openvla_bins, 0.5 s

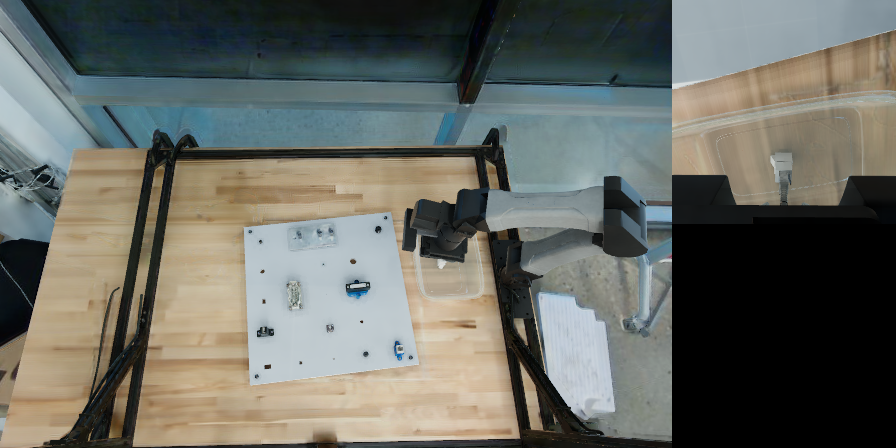R 281 73 1049, -7 38 92, 14 -91 38, 28. Camera 1060, 1 -39 -92

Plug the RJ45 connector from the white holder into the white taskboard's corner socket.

128 130 132 127 128 128 96
